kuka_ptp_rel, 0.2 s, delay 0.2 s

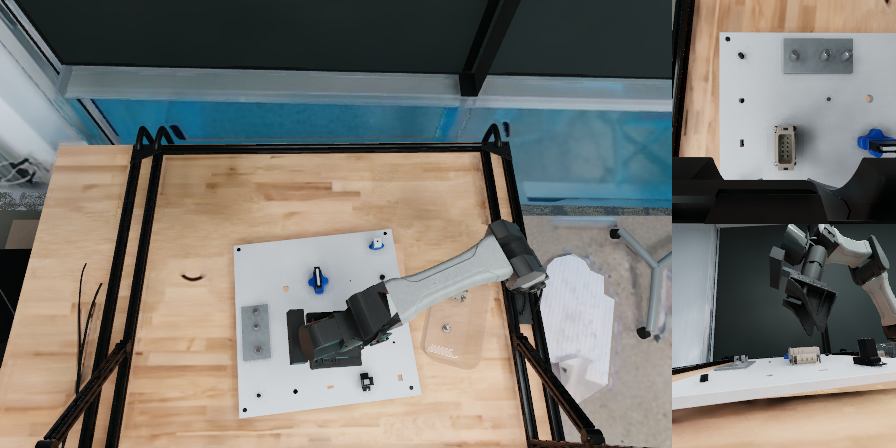R joints 21 120 107 -58 5 14, 417 157 105, 34 3 -94, 11 -99 1, 52. Camera 446 308 1057, -2 -40 -92, -100 1 1

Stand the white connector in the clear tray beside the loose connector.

PTP_REL {A1 -0.13, A2 0.76, A3 1.14, A4 0.06, A5 -0.27, A6 -0.44}
GRIP(51.7)
